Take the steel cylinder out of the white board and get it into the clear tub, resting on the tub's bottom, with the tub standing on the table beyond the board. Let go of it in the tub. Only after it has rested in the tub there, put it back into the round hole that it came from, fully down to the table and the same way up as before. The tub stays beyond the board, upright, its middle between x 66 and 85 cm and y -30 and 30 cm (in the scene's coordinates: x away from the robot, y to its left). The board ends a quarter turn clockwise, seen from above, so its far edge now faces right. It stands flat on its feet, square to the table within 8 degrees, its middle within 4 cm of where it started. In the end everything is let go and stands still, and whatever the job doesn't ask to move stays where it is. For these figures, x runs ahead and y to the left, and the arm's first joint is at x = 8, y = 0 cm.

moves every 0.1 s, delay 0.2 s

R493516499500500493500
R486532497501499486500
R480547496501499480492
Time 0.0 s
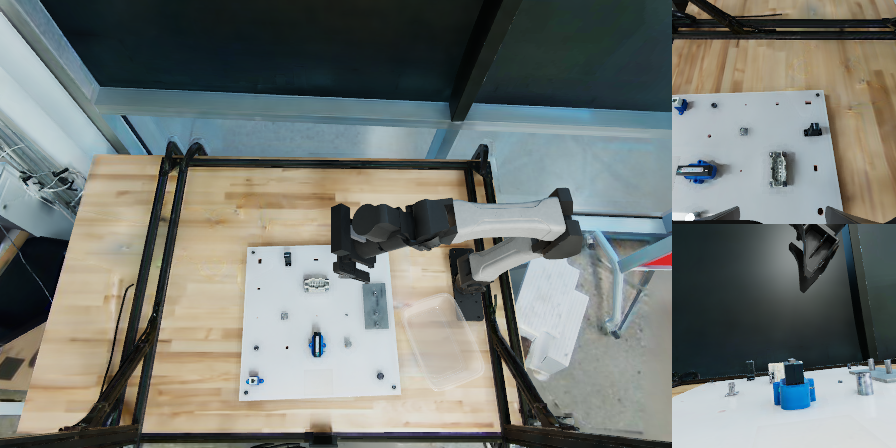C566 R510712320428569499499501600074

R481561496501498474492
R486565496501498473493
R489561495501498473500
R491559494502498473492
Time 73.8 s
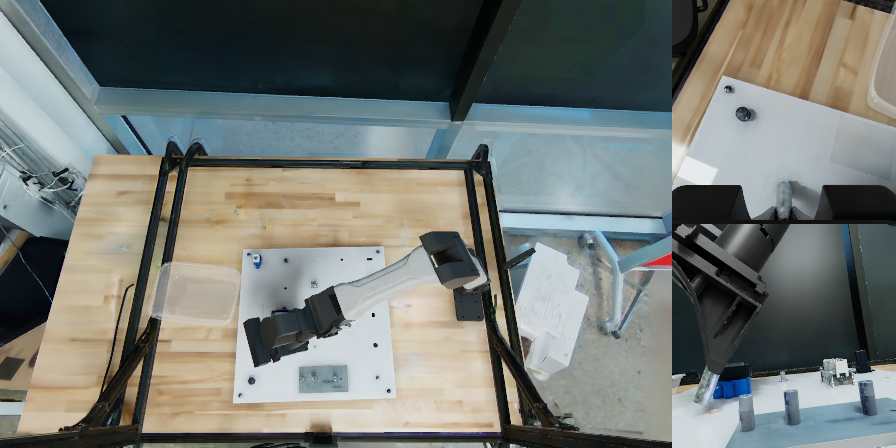C566 R477748279445581480466500594013

R503506501501500496490
R502508501501500497490
R503510501501500496490
R503511501501500496490
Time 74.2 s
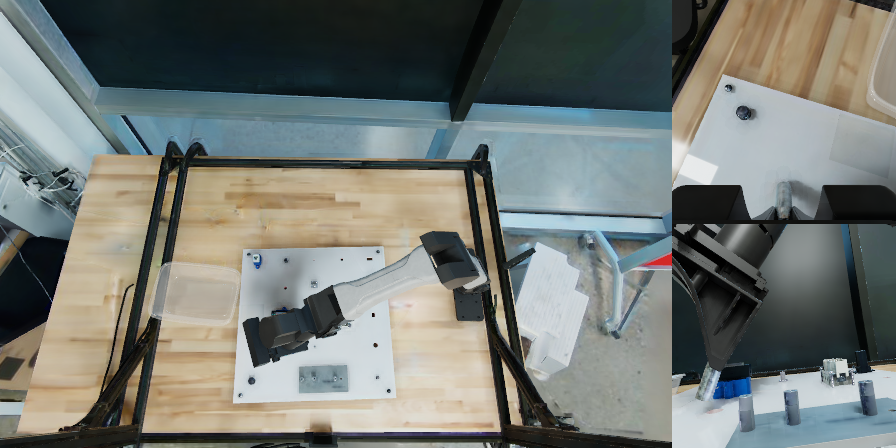C566 R478747279447582481466500594013

R503511500501500497490
R503509500
R504508500501500498490
R504509502
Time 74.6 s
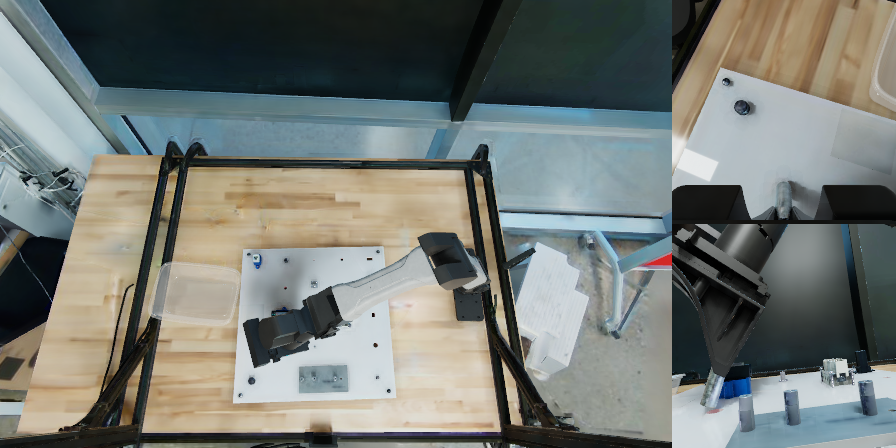C566 R479749279449584481466500594013

R505509502
R506510503501500497490
R507510503501500497490
R507510503501500497490
R508510502501500497490
R508510502501500497490
R508510503501500497490
R507510503501500497490
R507510503501500497490
R506509502
R505506501
R502503500
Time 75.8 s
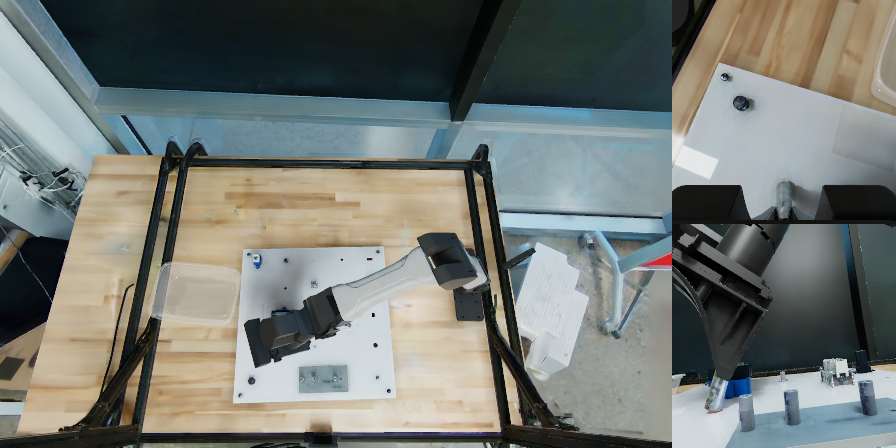C566 R480750279450585482466500594013

R502503501
R502503501
R502503501
R502502500
R502502501
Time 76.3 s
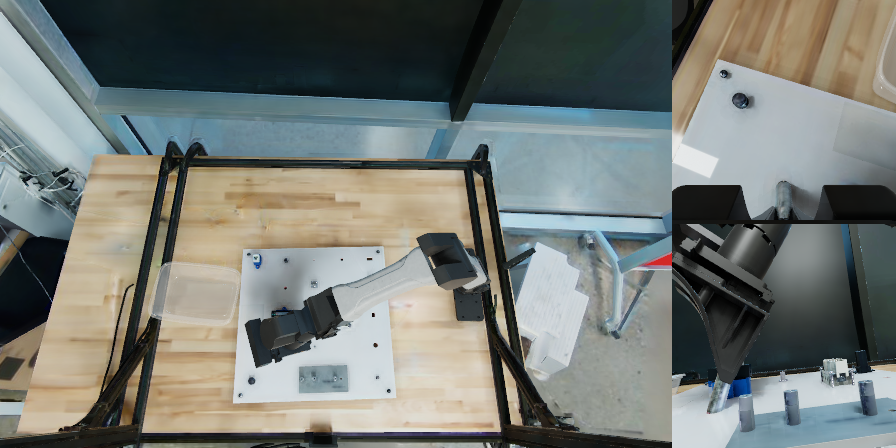C566 R480751279450585482466500594013

R502502501
R502502501
R502502501
R503502500
R502501501
R502502500
R502502501501500498490
R501502500501500496490
R500502500502500495490
R499502500503500493490
R499501499503500492490
R499501500503500492490
